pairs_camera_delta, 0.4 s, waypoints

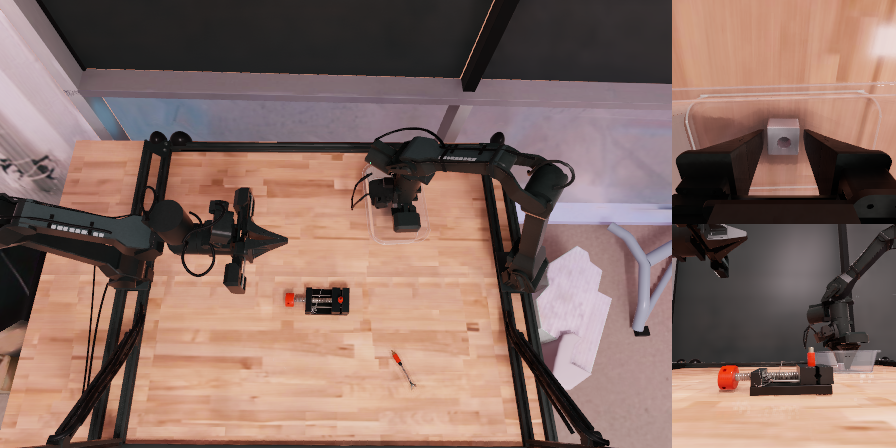R 160 -41 1138, -2 40 92, 4 92 -40, 39. Camera 1037, 4 -39 -92

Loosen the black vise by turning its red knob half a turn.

position x=-3 y=-6 z=-30 rotation rx=+0.3 ry=-0.5 rz=+0.3 grip=+1
